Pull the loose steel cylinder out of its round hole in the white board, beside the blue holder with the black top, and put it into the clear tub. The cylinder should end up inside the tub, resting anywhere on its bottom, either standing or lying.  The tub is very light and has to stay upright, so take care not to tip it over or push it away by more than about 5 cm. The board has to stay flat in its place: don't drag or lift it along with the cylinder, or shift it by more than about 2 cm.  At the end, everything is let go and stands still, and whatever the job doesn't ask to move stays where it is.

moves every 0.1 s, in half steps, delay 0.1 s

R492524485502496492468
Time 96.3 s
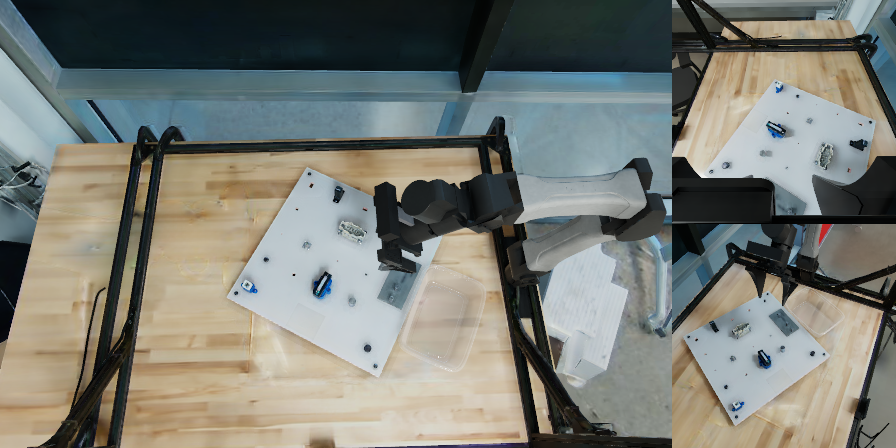C566 R523709331428569498497500600075

R485548468503492486468
R484550470503494486482
R481570466503492479500
R481578471503494477500
R479592465504494473500
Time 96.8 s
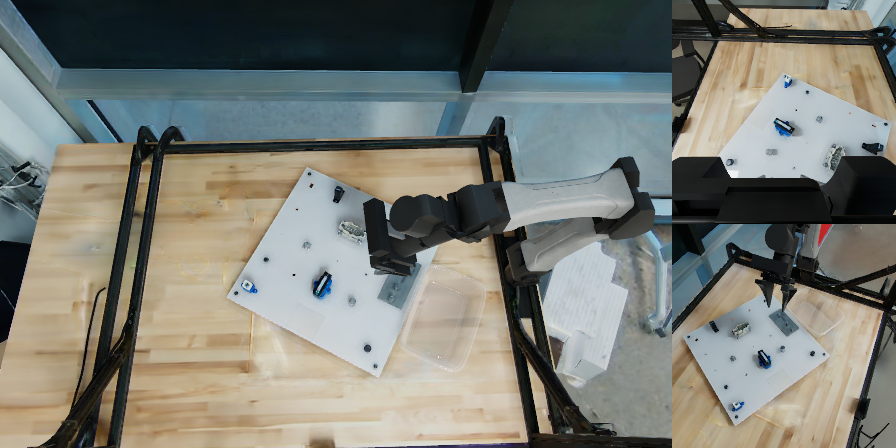C566 R521714326432573495491499600042

R486574475503496479500
R489572477503496479500
R487570480504496482500
R487578480503494479500
R490578479503494479500
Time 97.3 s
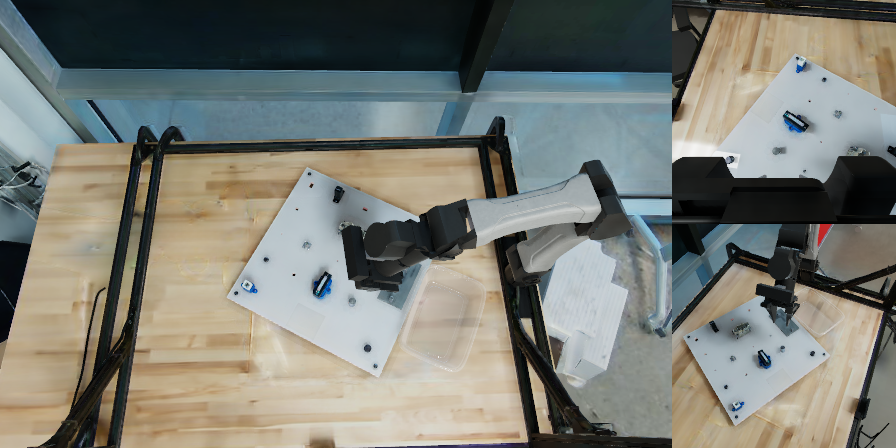C566 R517728320443582493486499599041

R493558488504496484500
R495548488502496487500
R494542490503496490500
R493540492503496490500
R494540490503496490500
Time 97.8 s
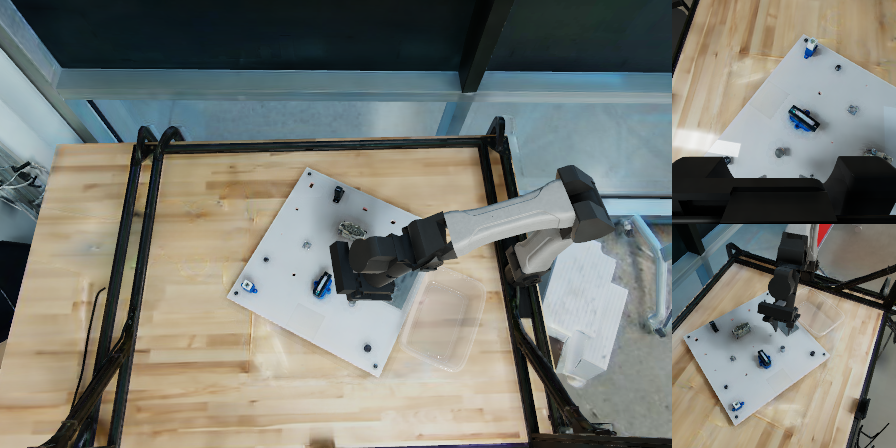C566 R516735318449585493484499599041

R495538491503494490500
R495534493503494490500
R495534493503494490500
R495532493502494492500
R498528495502496492500
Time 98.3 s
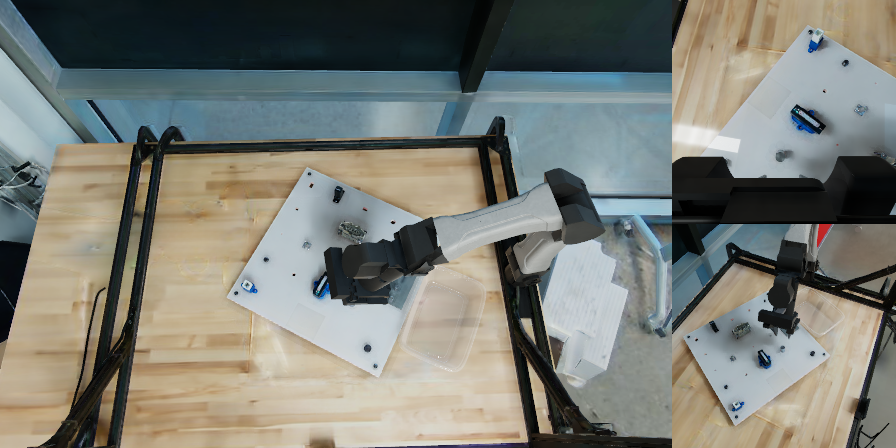C566 R515739318452587493483499599041

R500524496501496494500
R500520496501496494500
R500520496501496494500
R502520496501496494500
R503520495501496494500
R503518495501496494500
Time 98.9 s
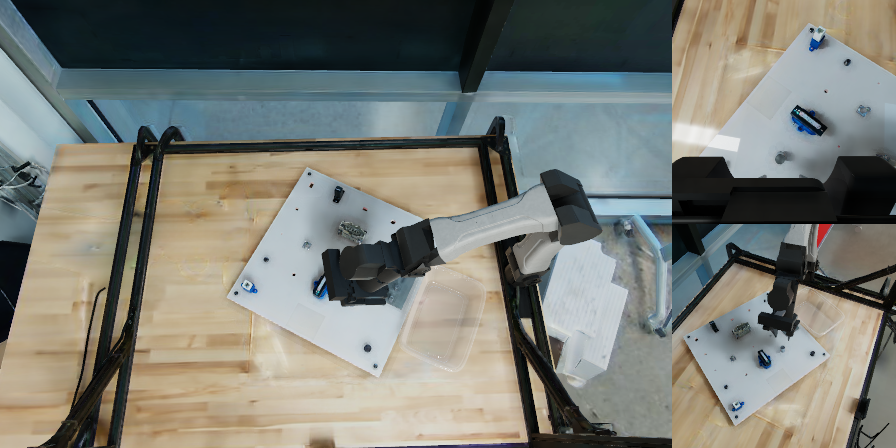C566 R515740318452588493483498599041

R503512495
R502504496
hold
hold
hold
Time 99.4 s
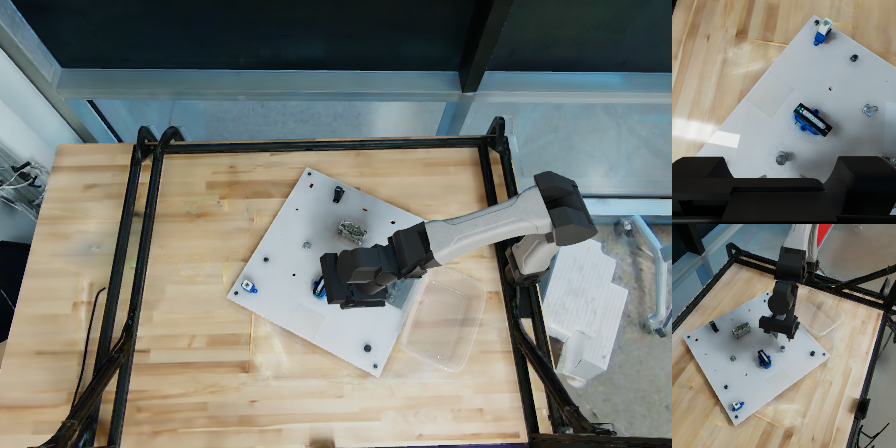C566 R515742317454589493481498598041

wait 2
R495516497
R487530496
R487530496
R485532495
R485528495
R485528495
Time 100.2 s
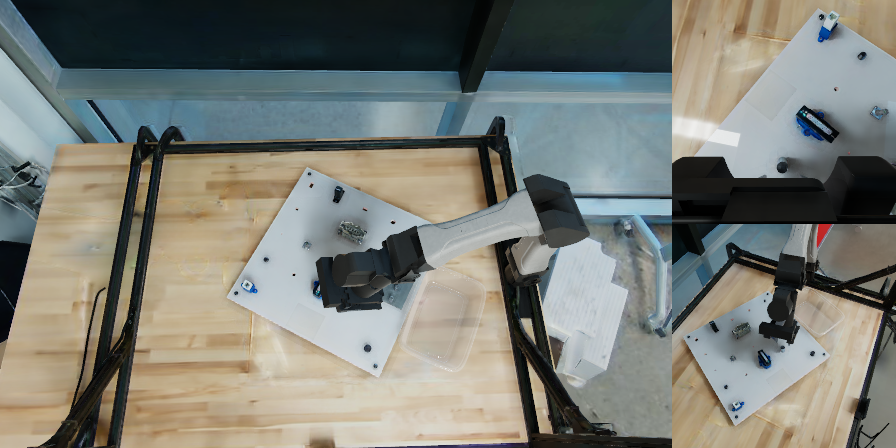C566 R513746317455589492481499598041

R488528496
R494524499
R494522499
R496524500
R496528500
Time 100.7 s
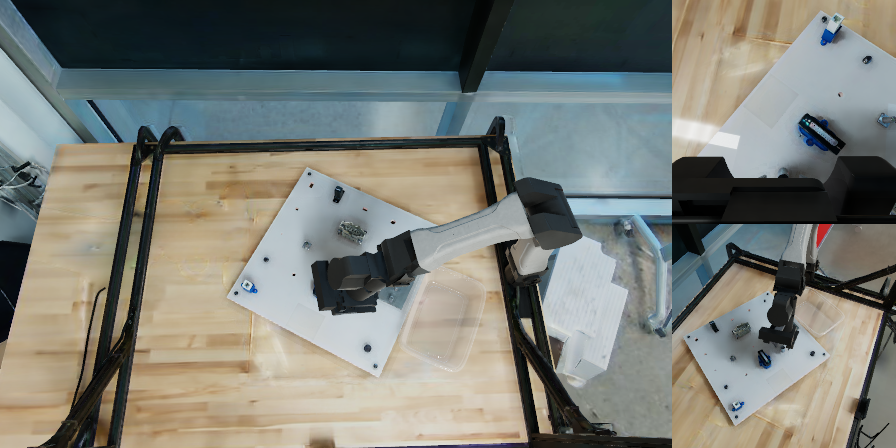C566 R510748316454588492481499598041

R496528500
R500522500
R502518501
R504514502
R506514501
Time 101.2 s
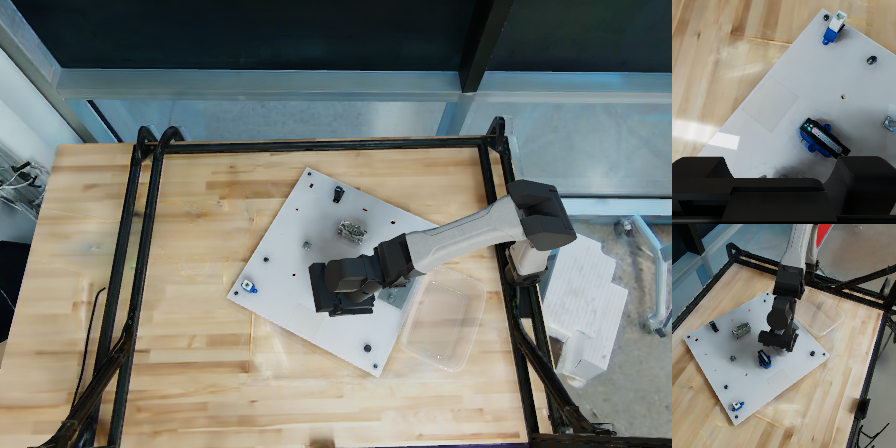C566 R509750316454588492481499598041

R506514501
R508514502
R508514502
R510514503
R508510502
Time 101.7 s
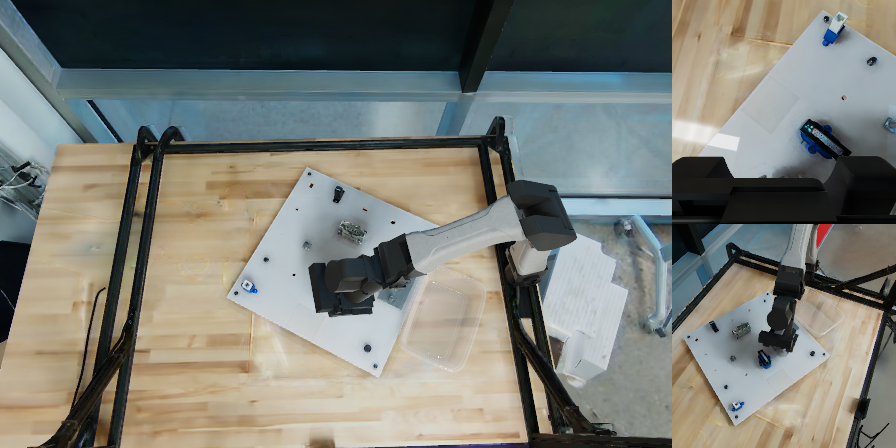C566 R509751316454588492480499598041

R505506503
hold
hold
hold
hold
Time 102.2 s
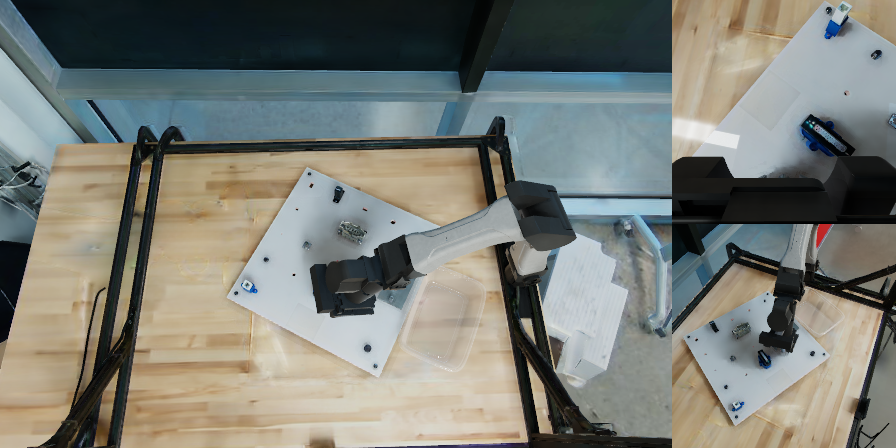C566 R510752316455589492480499598041

hold
R499498502500502500460
R499498502500502500460
R499498502500500500472
R500498500500500500487
R500498500500500500487
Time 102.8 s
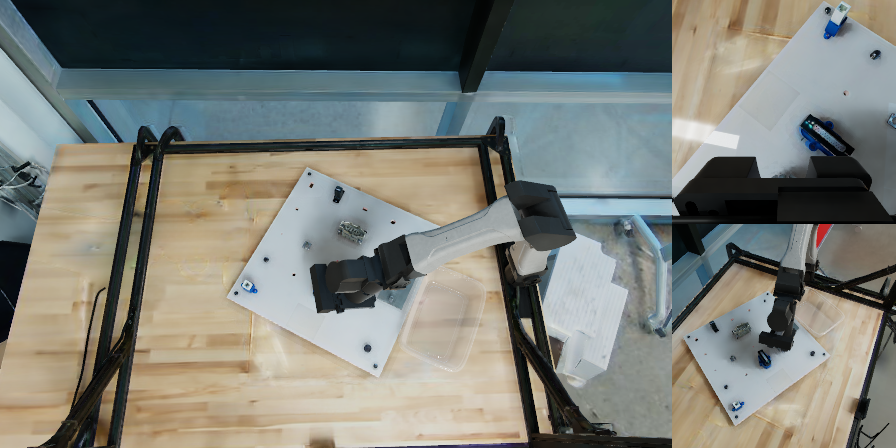C566 R510752316455589493481498598013

R500498500500500500487
R500490500
R500482500
R500470500
R500460500
R498444499
R500434500
R500420500
R502412501
R502402501
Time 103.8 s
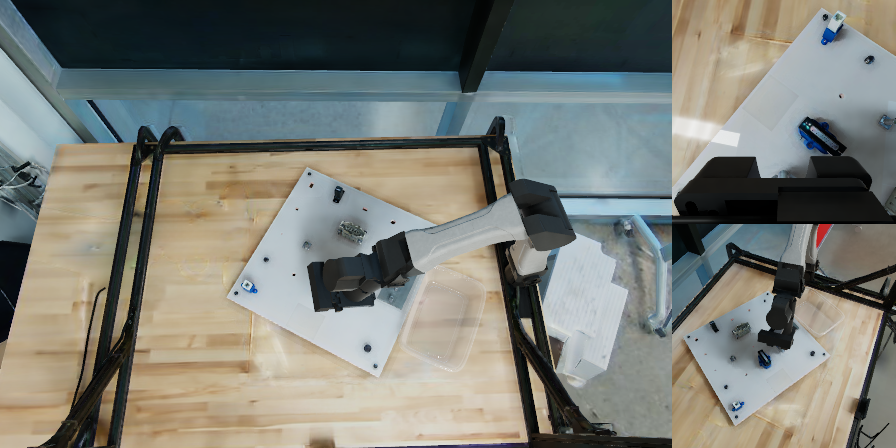C566 R510747316457590493481499598013

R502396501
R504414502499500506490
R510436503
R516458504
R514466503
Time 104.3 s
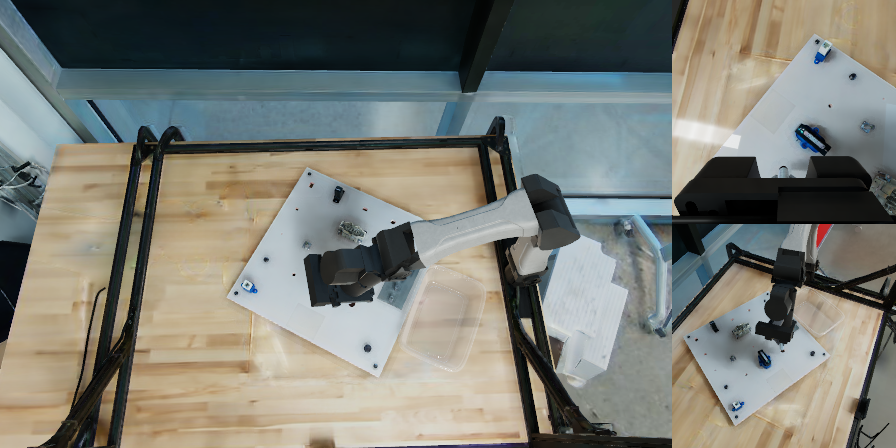C566 R508738315455589493481499598013

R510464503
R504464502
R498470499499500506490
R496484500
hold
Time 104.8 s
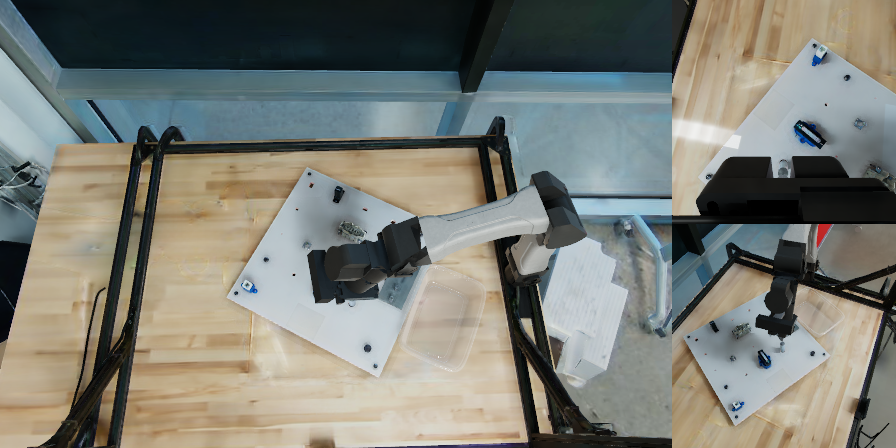C566 R509732316453588492481499598000

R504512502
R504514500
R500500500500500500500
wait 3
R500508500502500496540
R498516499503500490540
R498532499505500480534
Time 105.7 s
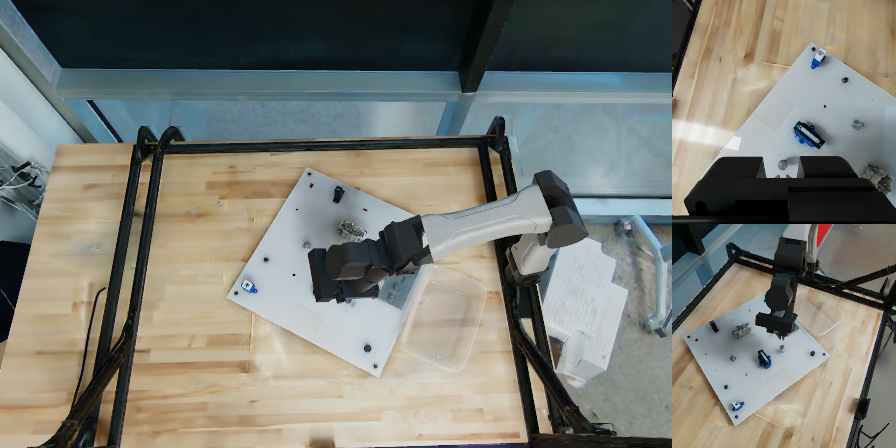C566 R509732316453588492481499598018

R497548496508498470513
R502568496510498462500
R512572499511498461500
R515558501509498469500
R514546503509498478500
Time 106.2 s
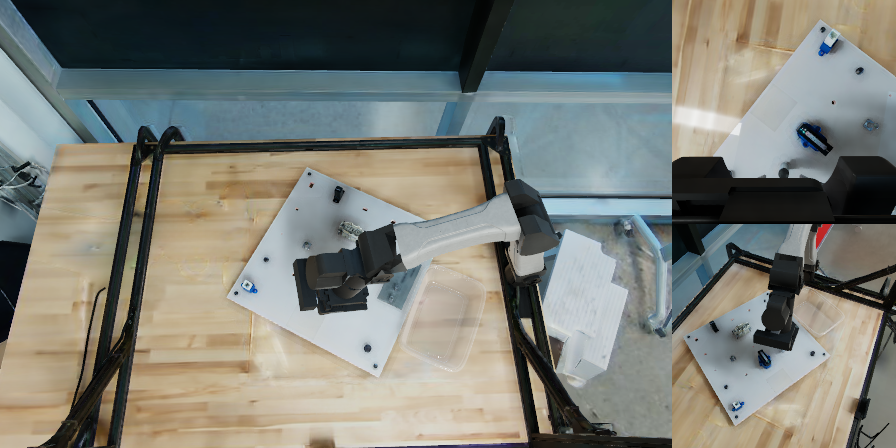C566 R508739315469595495480499598042

R508536502507498486500
R502536501505498489500
R499536502505498489500
R497538501506500492500
R495536502505500494500
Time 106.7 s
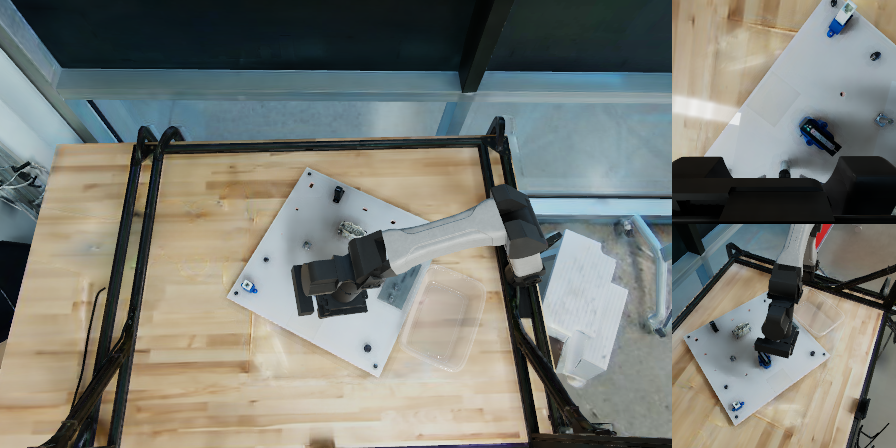C566 R509742315474596496480499598042

R493536501
R493536501
R493532501
R493528501
R493528501
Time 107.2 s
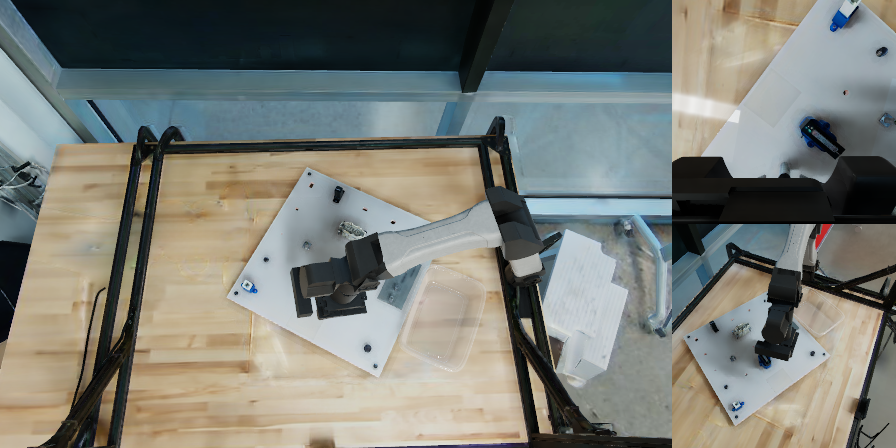C566 R509744315476597497480498598042

R493528501
R493528501
R492524498
R492516498
R494508499
R496502500
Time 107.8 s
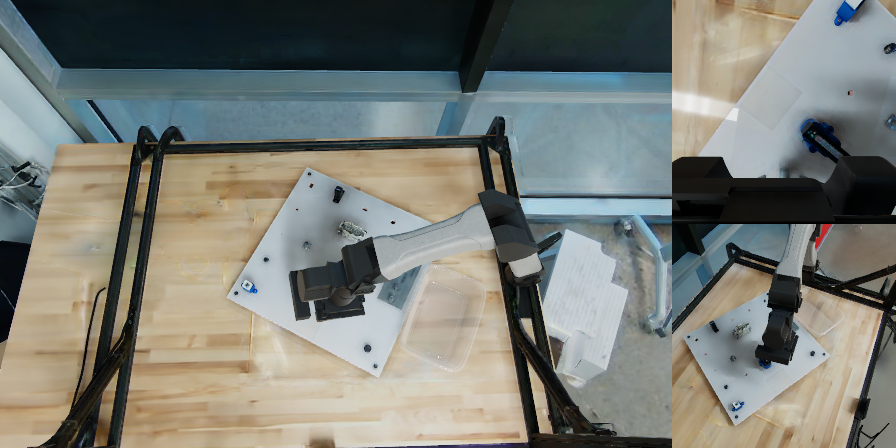C566 R509747315477597498480497598042

hold
hold
R504502500
R504502500
hold
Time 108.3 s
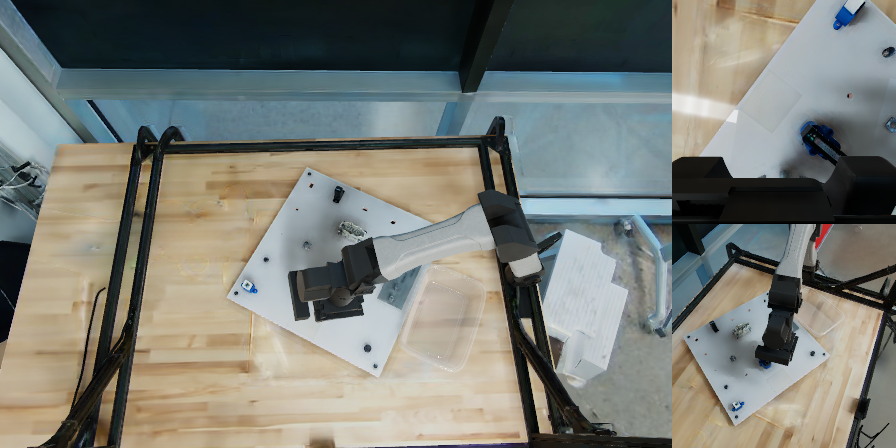C566 R508747315476597498480497598042

hold
hold
R501500503500500500460
R501498503500500500460
R501498503500500500472
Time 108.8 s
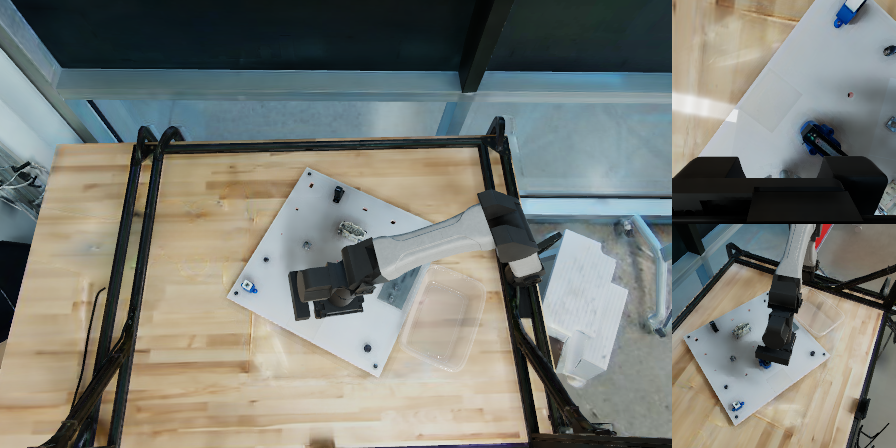C566 R508747315476597499480496598013

R499498502499498502487
R500498500497498501487
R500498500497498501487
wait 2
R500490500
R498484499
R498472499498498508490
R497460496496498513490
R496444498492498525490
R495428497490498533490
R493416496488498539490
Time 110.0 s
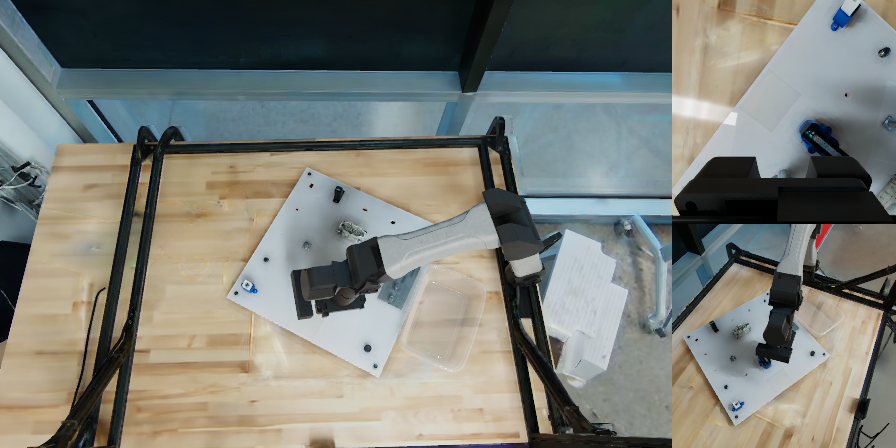C566 R509745315470595498480496598013

R489410495487498540490
R480430495489498532490
R478452496491500522490
R479468497494500513490
R487476498496500509490
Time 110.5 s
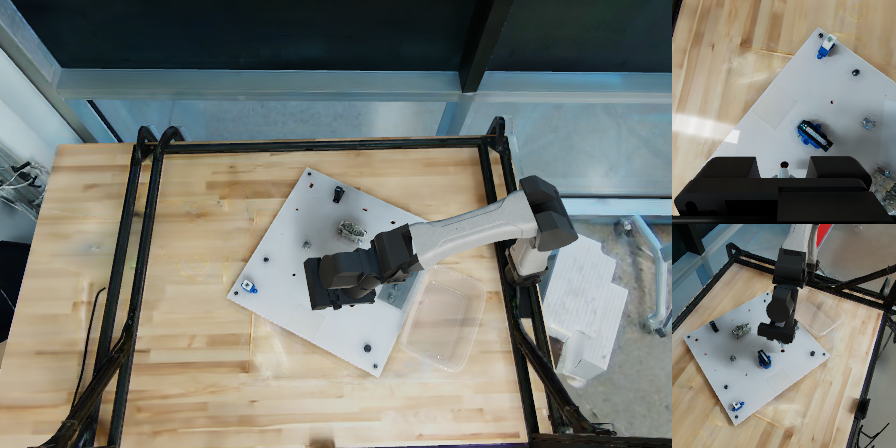C566 R509737315457590494480498598013

R491476500496500507490
R491476500496500507490
R491478500496500507490
R491478500496500507490
R492478498498500508490
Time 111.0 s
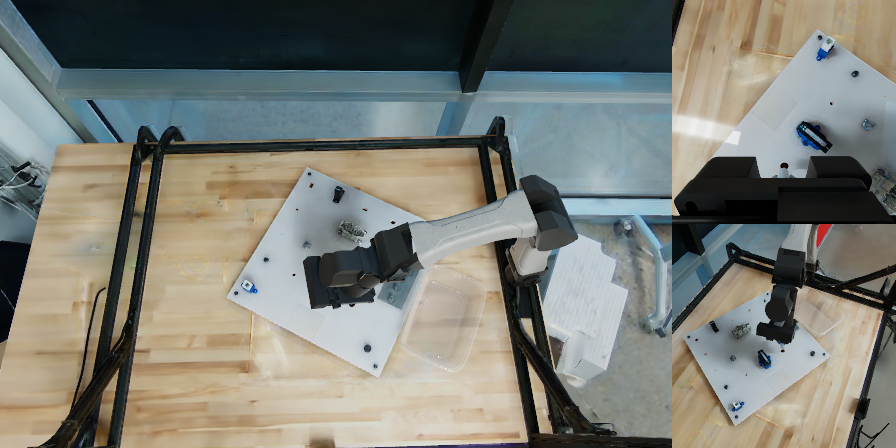C566 R509737315457590493480499598013

R492482498
R495488497
R496496498
R496498498
hold
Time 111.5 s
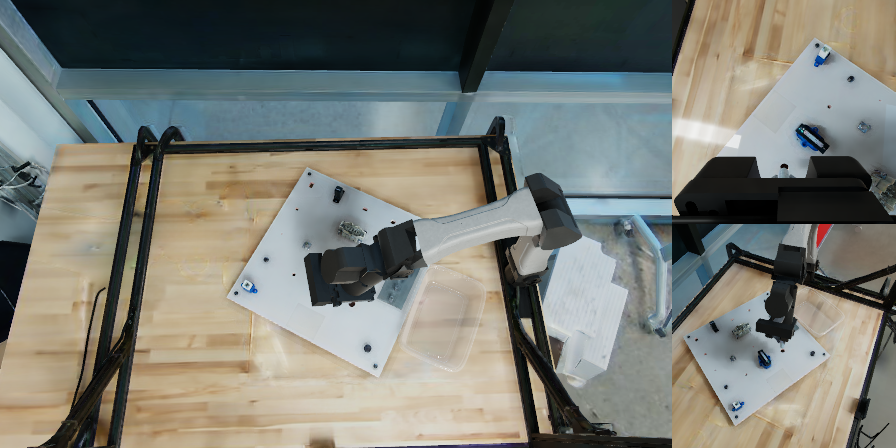C566 R508735315454589492480499598013

hold
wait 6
R528490498501494498490
R555478494501490498490
R561478494501490498490
R585486491501486494490
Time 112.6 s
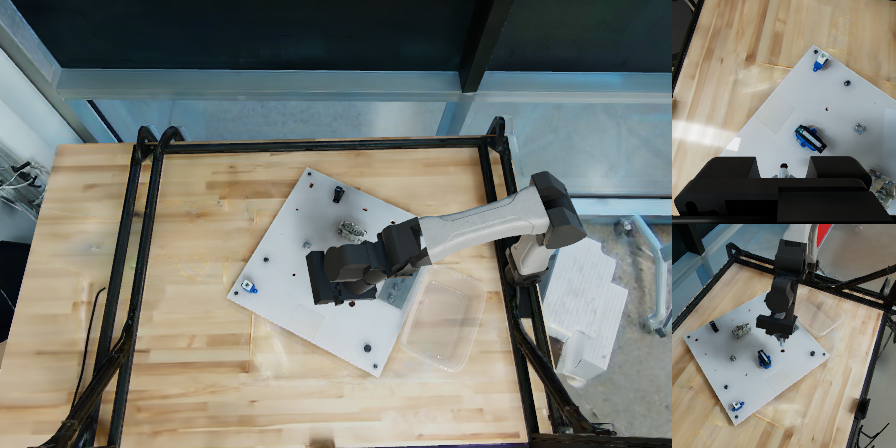C566 R509731315451587491479498598013

R602504488502484487490
R620518488503482481490
R603522491503484481490
R605520492503484481490
R609524492503484481490
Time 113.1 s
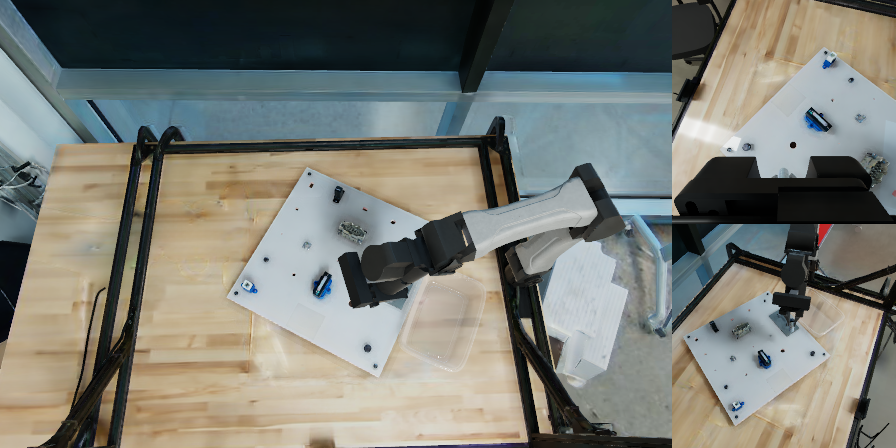C566 R522724312448584486471497596013

R625528491503482479490
R608528493503484479490
R607532495503484479490
R609538496505486480490
R625546495505484480490
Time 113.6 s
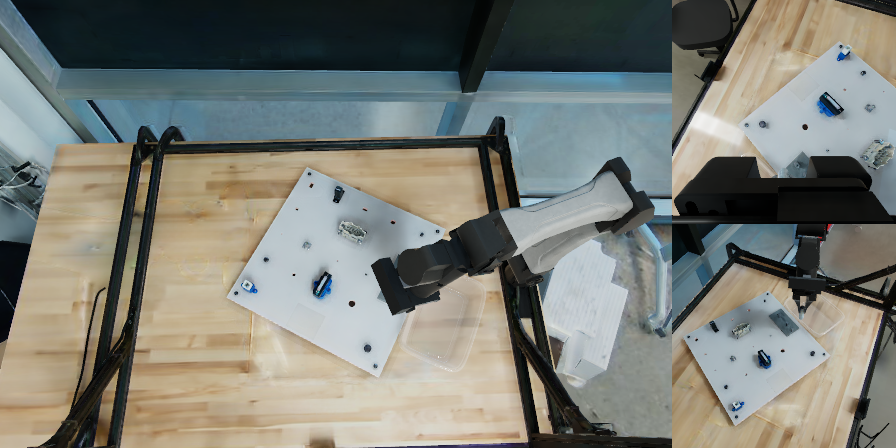C566 R535723310449584482463497593013

R607542500505486480490
R594560504505488480490
R584582506508488479490
R589600501508486479490
R563576498505488485490
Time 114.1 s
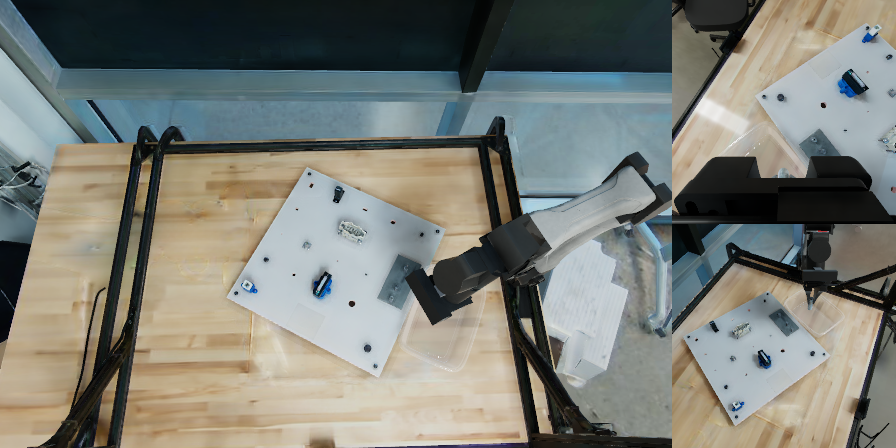C566 R551729308454586478453497588013

R534568499502494492490
R512566499
R512576499
R513572500
R510554498
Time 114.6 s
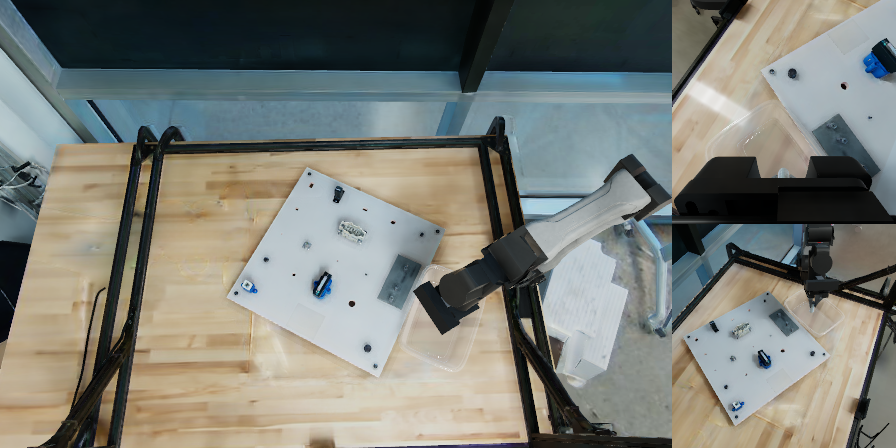C566 R557742308458588478449498586013

R508546497
R510544498
R513548502501500494490
R516548504502500492490
R516548504503500490490
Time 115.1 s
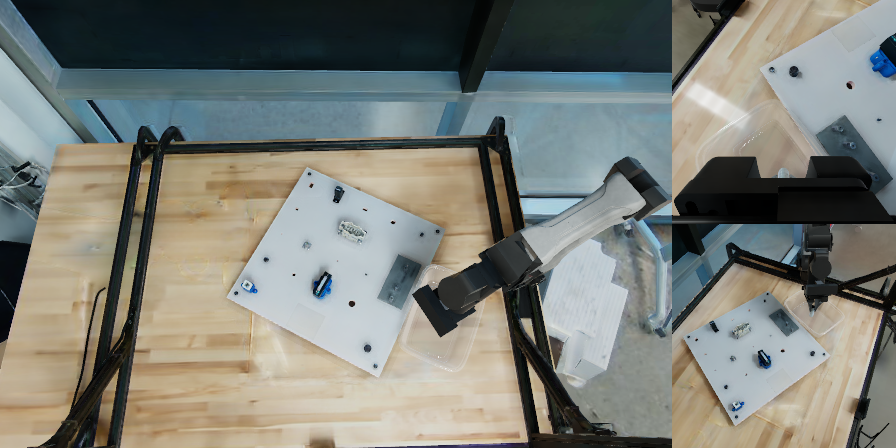C566 R556746308456586476449498586013

R516548504503500490490
R518550504503500490490
R520546505504500488490
R520540505504500488490
R520534505504500488490
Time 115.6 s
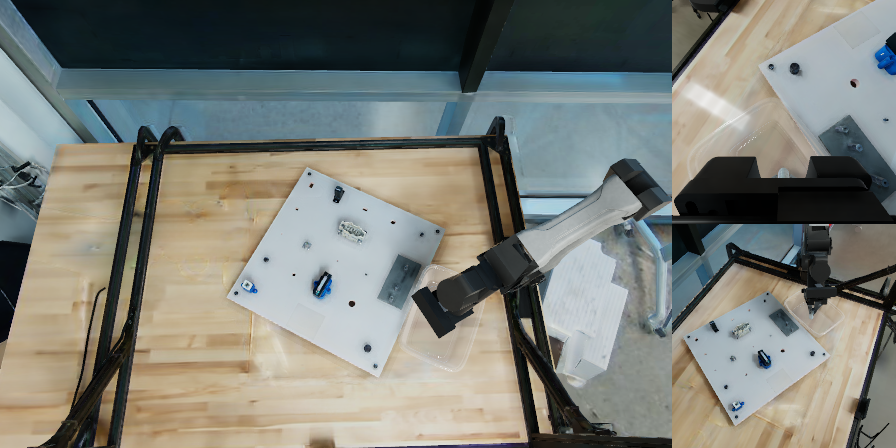C566 R556748307455586476449497586013

R520534505504500488490
R521534506504500488490
R523534507504500487490
R521530506504500488490
R514518503502500492490
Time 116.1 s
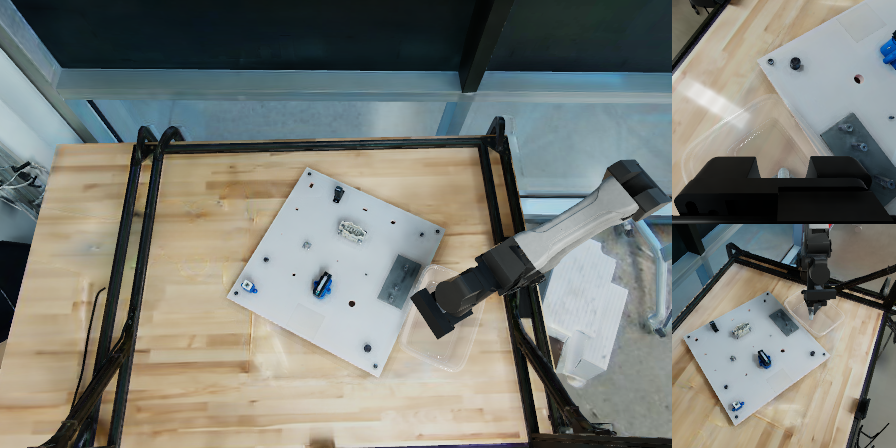C566 R557751308458588477449498586013

R509508500
R505504498
R505502498
R505502498
R504504500
R504504500
